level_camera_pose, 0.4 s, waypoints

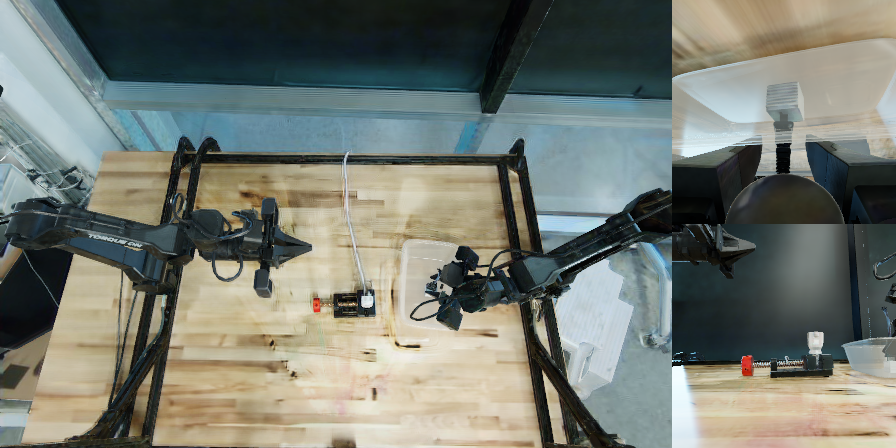R 227 993 290, -64 72 27, -38 2 -93, 35. Camera 1040, 0 91 41, 100 0 0
R557748323436572527462502407035

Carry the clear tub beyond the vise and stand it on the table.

R562737317438573530466510406046
